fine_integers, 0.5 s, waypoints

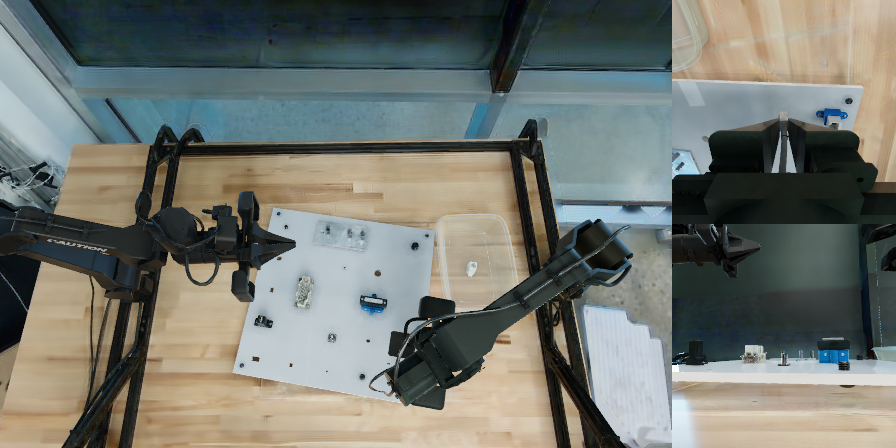R 302 152 111, 10 -16 -98, 17 97 -15, 8. Camera 438 296 1039, 3 -40 -91, -100 -1 -3
30155,15180,11147,2508,30059,-2374,804

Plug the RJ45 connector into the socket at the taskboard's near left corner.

32481,18913,10640,2505,29548,-3127,0
